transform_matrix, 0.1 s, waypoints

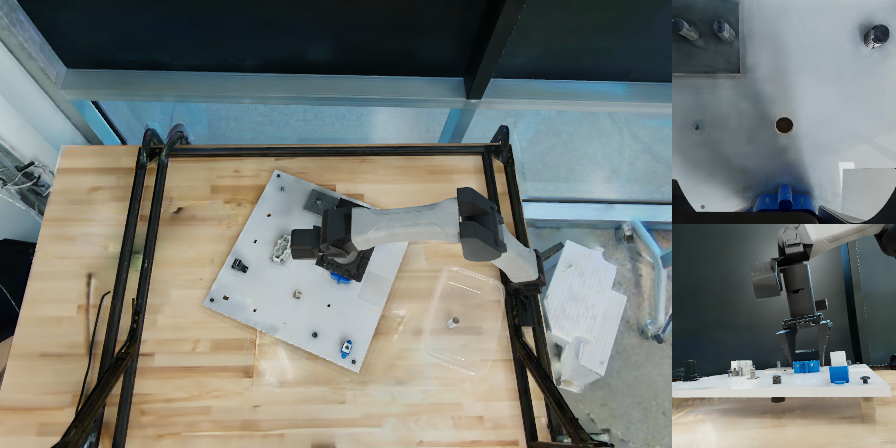R 423 -18 57, -13 -22 -97, -92 40 4, 54. Camera 453 292 1071, -2 -39 -92, -100 1 1
matrix: -0.377 -0.916 -0.134 0.423 -0.891 0.399 -0.216 -0.018 0.252 0.037 -0.967 0.057; gripper: 0.054

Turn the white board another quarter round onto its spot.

matrix: -0.378 -0.916 -0.131 0.422 -0.892 0.398 -0.212 -0.018 0.246 0.036 -0.968 0.077; gripper: 0.014
